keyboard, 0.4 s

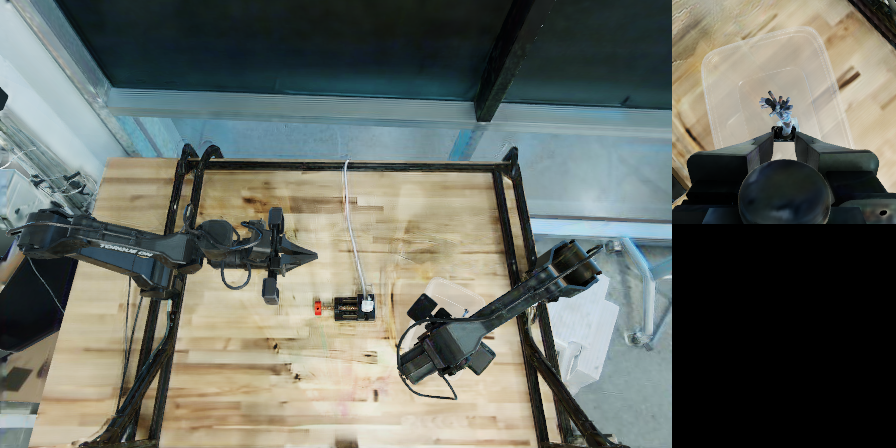R 267 941 177, 25 91 32, 74 4 -67, 19. Camera 1044, 1 91 41, 100 -1 0

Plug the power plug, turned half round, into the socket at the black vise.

> r8 e1 j1 x19
